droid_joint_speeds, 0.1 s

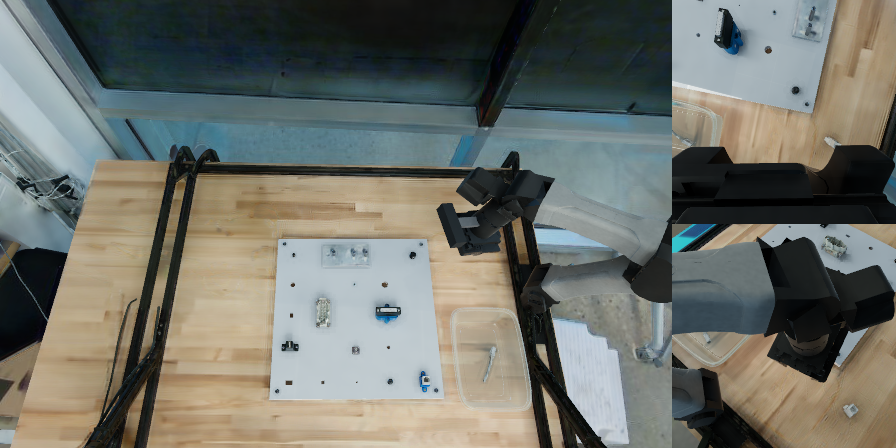R joints -35 69 56 -66 -11 -47, 160 -109 114, 26 6 -96, 23 -97 0, 49. Camera 499 298 1039, -1 -44 -90, -100 -1 2

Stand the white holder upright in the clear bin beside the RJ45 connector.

[-0.31, 0.25, 0.10, 0.19, -0.03, 0.09, 0.35]
